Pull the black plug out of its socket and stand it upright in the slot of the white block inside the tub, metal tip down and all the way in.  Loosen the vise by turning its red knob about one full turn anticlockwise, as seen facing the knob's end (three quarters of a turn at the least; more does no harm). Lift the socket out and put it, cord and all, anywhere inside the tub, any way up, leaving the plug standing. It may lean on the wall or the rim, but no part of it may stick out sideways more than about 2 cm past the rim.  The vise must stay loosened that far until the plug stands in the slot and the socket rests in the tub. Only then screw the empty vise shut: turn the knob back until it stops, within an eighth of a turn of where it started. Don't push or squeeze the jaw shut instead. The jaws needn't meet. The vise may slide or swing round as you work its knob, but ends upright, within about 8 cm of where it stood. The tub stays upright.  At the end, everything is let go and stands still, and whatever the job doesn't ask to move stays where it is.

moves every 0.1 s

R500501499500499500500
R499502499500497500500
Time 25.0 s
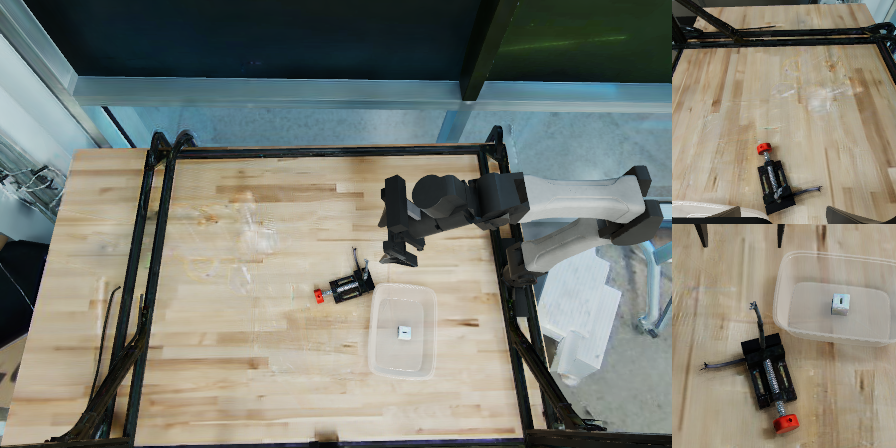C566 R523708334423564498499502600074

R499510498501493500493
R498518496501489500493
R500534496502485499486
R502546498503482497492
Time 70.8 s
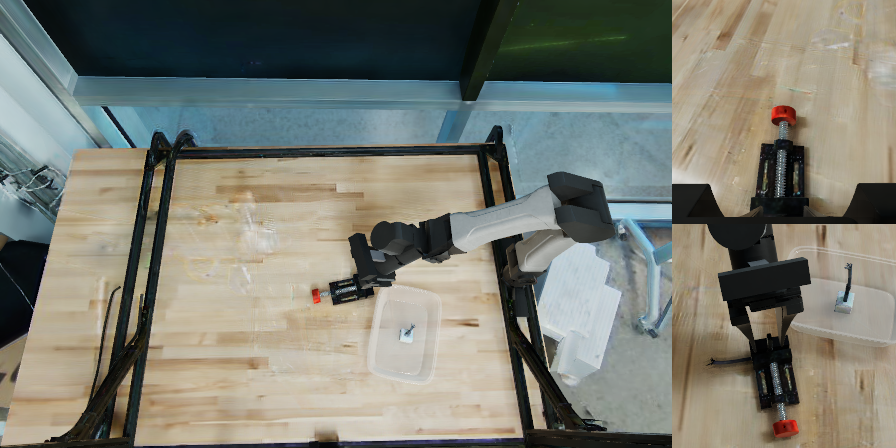C566 R515754328432570481473500596035

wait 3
R500499499
R501499498499501500500
R502498498
R504499498499502500500
R505499498
R505501497
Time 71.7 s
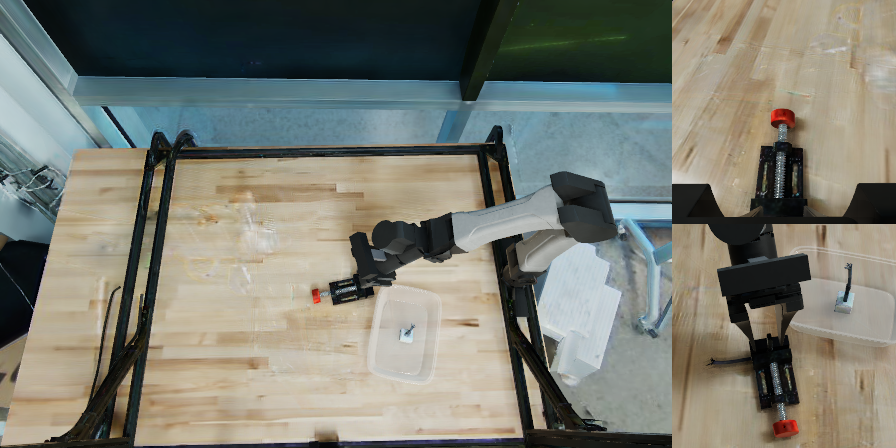C566 R515752328430569482474499596035

R506504497
R506506497
R506506498
R506506498499502498500
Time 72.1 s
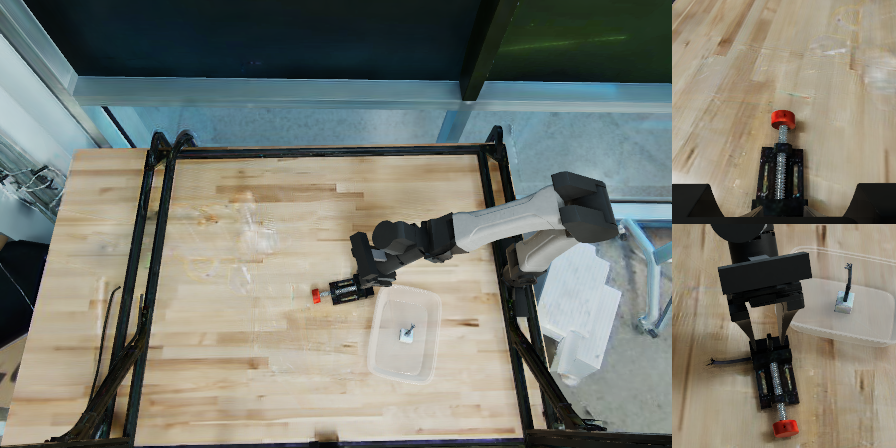C566 R515752328430569482474499597035

R506506498
R506505498
R504504499
hold
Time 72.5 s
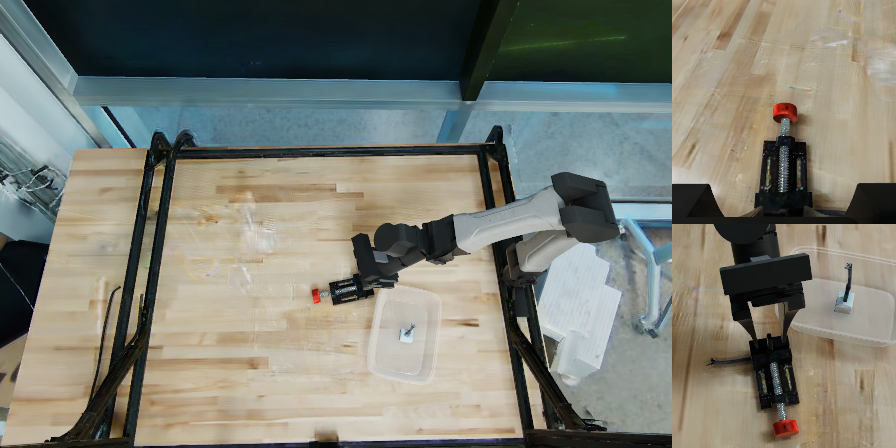C566 R517754328431570482475500597035

hold
hold
hold
R499499499500500500464
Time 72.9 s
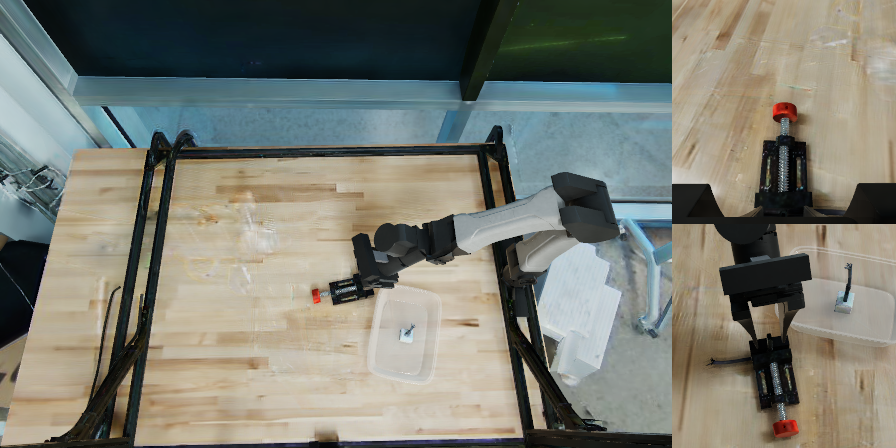C566 R517754328431570482476500597028

R499499500500500500464
R500500500500500500478
R500500500500500500495
R500500500500500500495
R500500500500500500495
hold
R500499500
R499498500
R499497500
R498492500
R497487500
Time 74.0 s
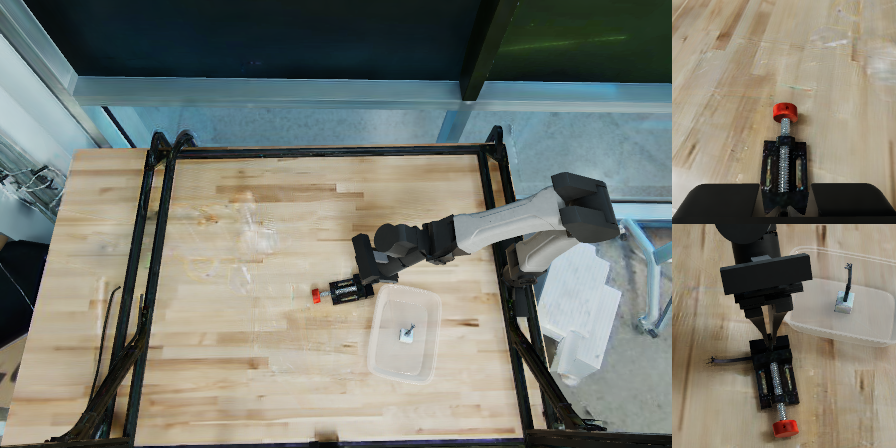C566 R517753327431570482476500597005

R496479500
R495471500
R494461499
R494453498
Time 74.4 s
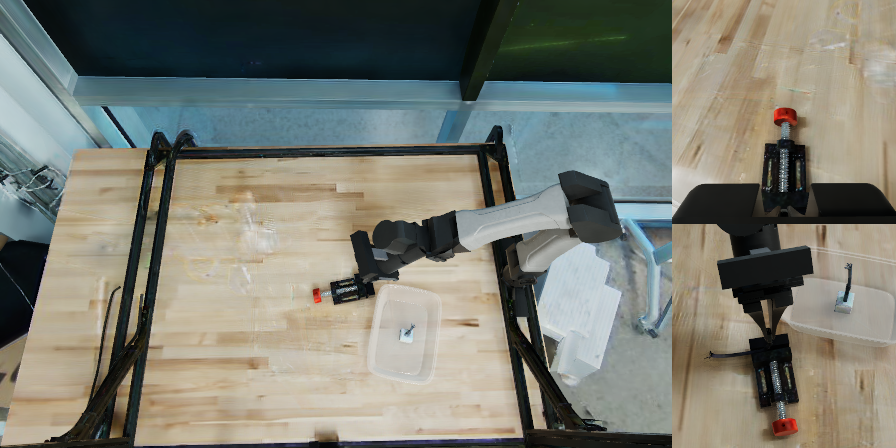C566 R516747327432571483476501597005

R496451493501500500495
R502457488502500495495
R513477477504501486495
R521494469506502479495
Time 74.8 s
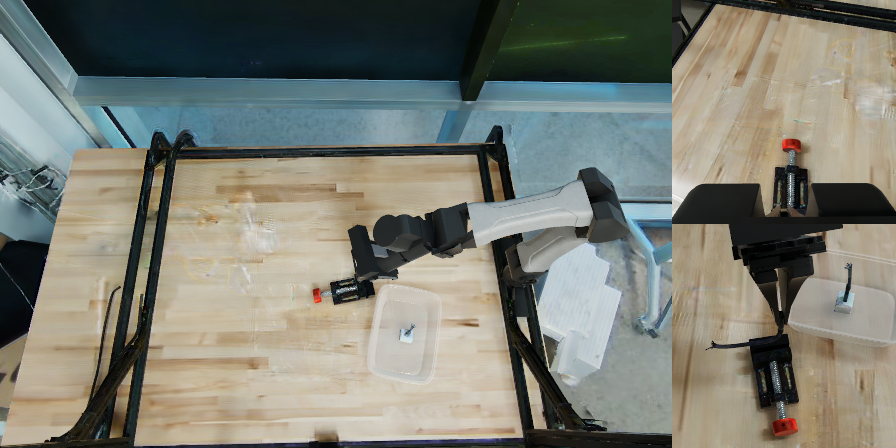C566 R514731321431570483474498597005

R525511464507504473495
R527522465509506470495
R525524477508507473495
R525520479509507475495
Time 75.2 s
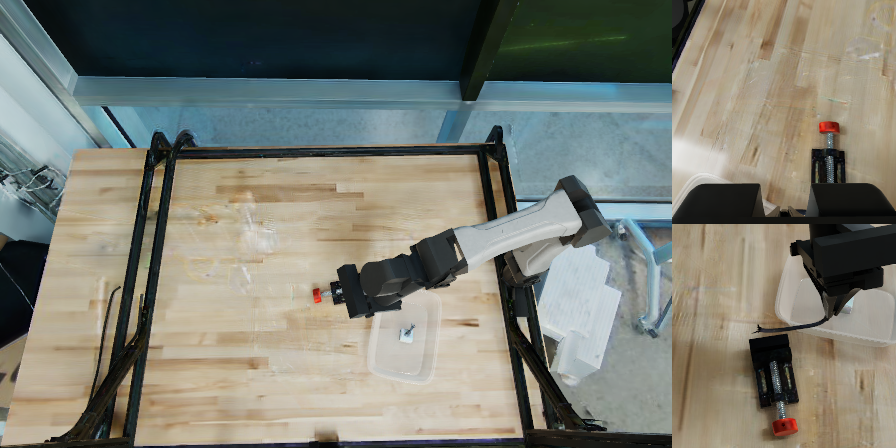C566 R519734307448584487474498596005

R524516477509507476495
R519512479509507479495
R519512477508505480495
R520512482508505481495
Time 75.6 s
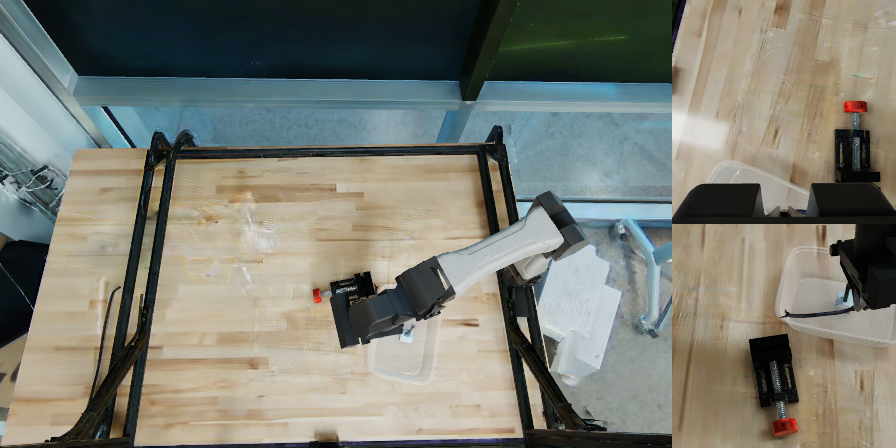C566 R522736298462592494476496597005

R517510485508505482495
R516509487507504484495
R513508494506504488495
R512507497505503489495
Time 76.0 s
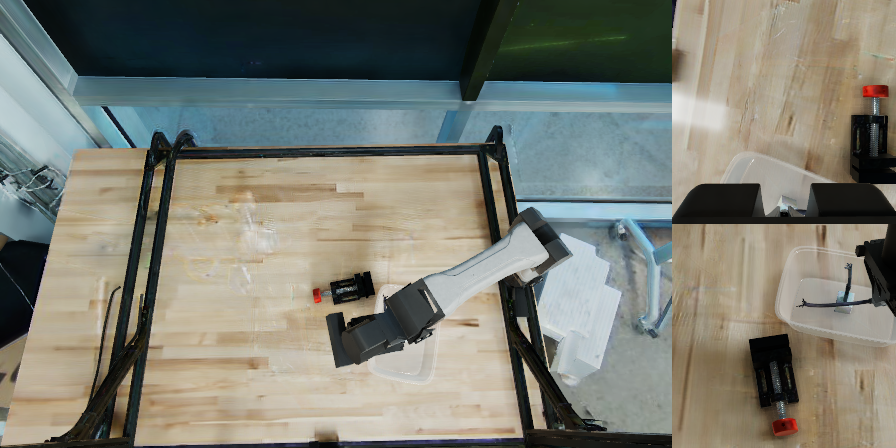C566 R525737292473596499478495597005

R510507497505503491495
R507506494504502492495
R507507493504501492495
R506507493504501492495
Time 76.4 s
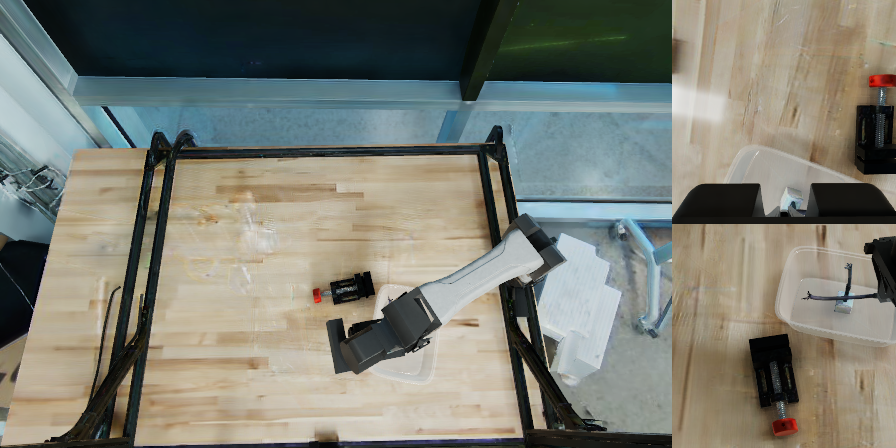C566 R527738290478597502479494598005

R505507495504501492495
R505507496503501493495
R505506497503501493495
R505506499503501495495
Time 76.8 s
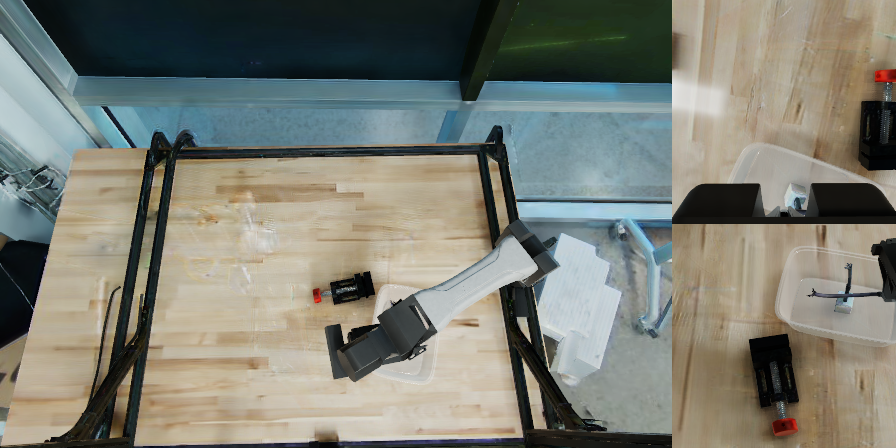C566 R527738289481598503480493598005

R503505499502501496495
R503506500502500496495
R503506500502500496495
R502506500502500496495
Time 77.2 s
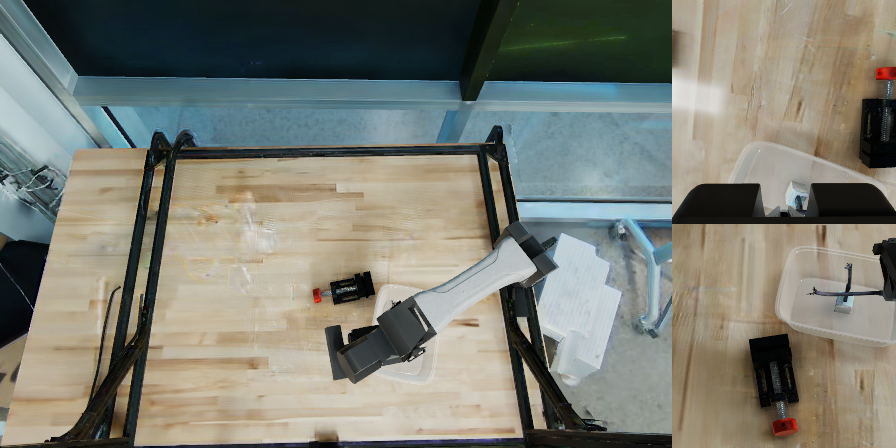C566 R528738288483598504480492598005

R501505500502500497495
R501503500
hold
hold
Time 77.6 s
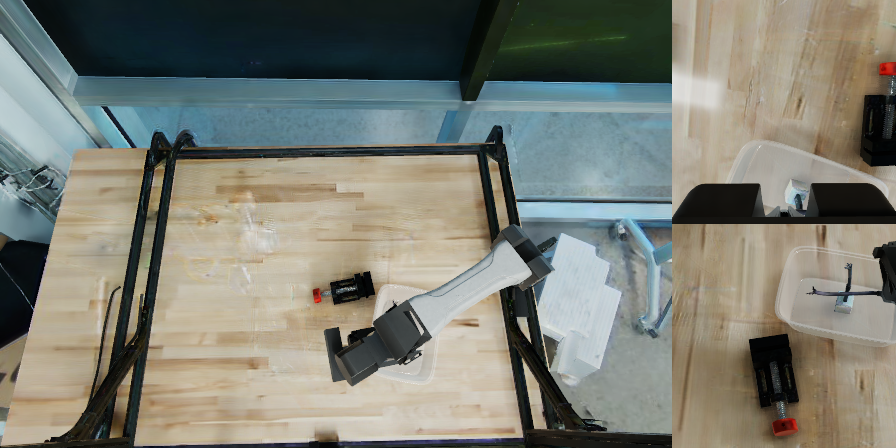C566 R529740288485599506480491598005

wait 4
R498501499
R498502499499500501495
R496508498
R495515497498500502495
R495527497
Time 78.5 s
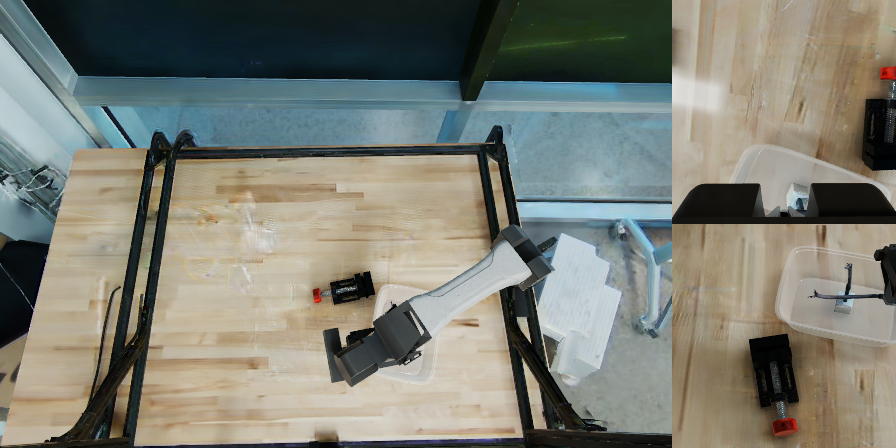C566 R528740288484599505480492598005

R497535499
R497528499
R495524498
R495522498
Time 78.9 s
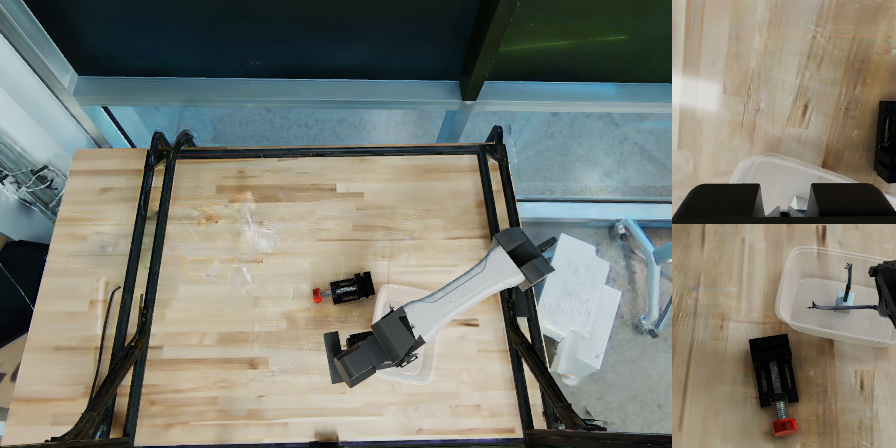C566 R528748288484599505480492598005

R498523499499500501495
R500521500
R499518500
R500517501500500500495
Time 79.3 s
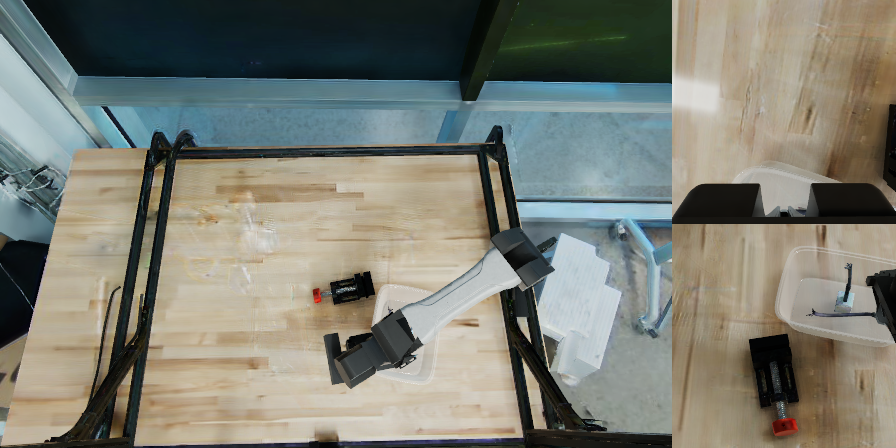C566 R527753288483598505480492598005

R501517501
R502517502
R502516502501500498495
R502515502
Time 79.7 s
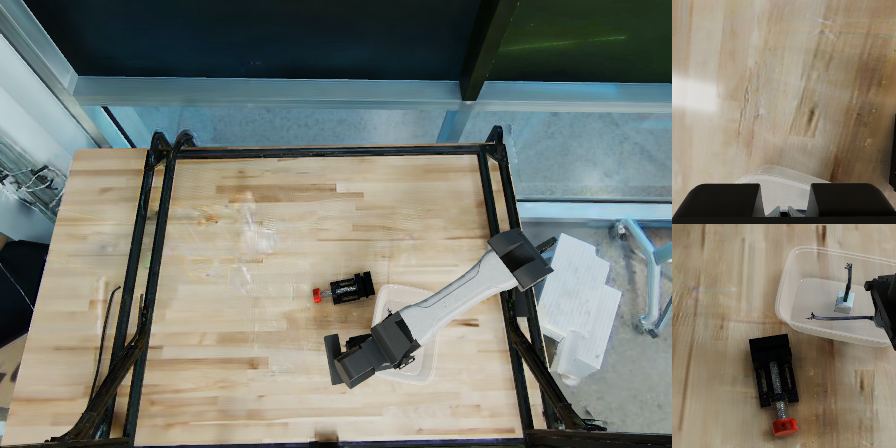C566 R528756288484599505480492598005

R502512502
R502510502
R503508502
R503508502
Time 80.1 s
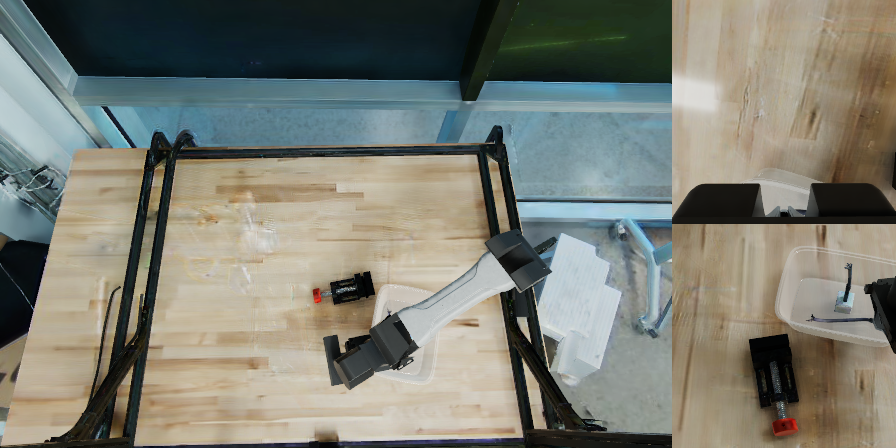C566 R527757288484599505480492598005

R503507503
R503507502
R502505502
R501503501
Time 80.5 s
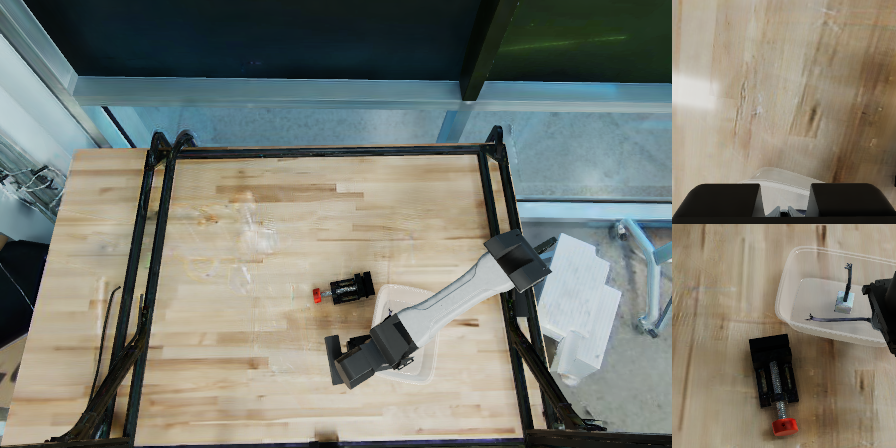C566 R528758288485599506480491598005

hold
hold
hold
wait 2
R500500500500500500521
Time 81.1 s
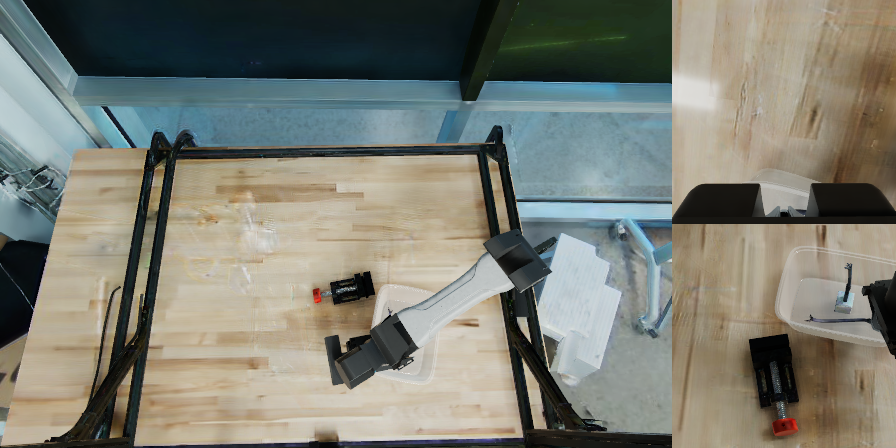C566 R528759288485599505480492598006

R500499501500500500521
R500499500500500500519
hold
hold
